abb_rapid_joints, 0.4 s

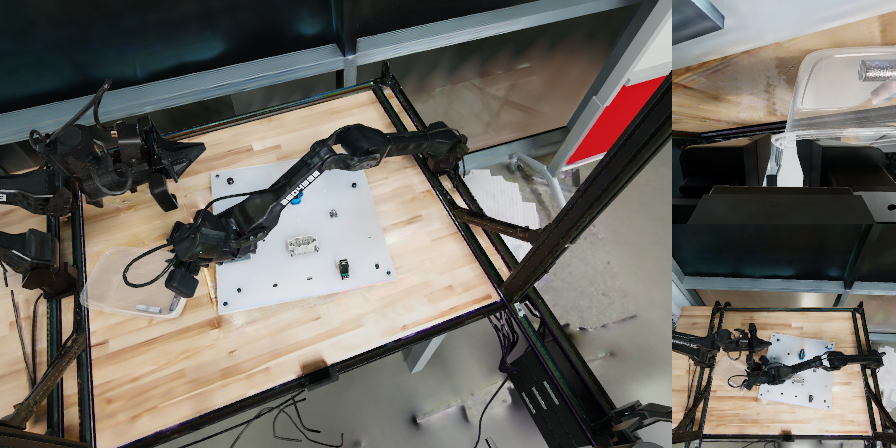R joints 12 155 128 -11 35 26, 676 44 61, 75 -42 -51, 51 86 4, 20. Camera 494 562 856, -19 -50 -84, -94 35 0
MoveAbsJ [12.0,155.1,128.4,-11.4,34.6,26.3], vmax, fine, tool0;
g_MoveTo 20.1;

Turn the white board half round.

MoveAbsJ [12.8,153.9,124.9,-6.5,38.3,23.5], vmax, fine, tool0;
g_MoveTo 19.8;
